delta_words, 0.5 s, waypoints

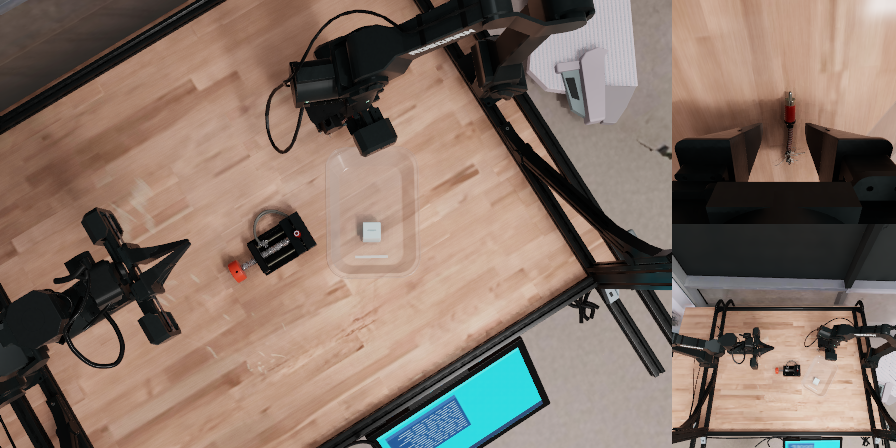R 24 1152 288, -9 99 -5, 43 -1 -90, 39. Camera 1180, 0 100 8, 100 0 0

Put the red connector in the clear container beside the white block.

R down 16 near 2 tipaway 1 tipright 2 close 39
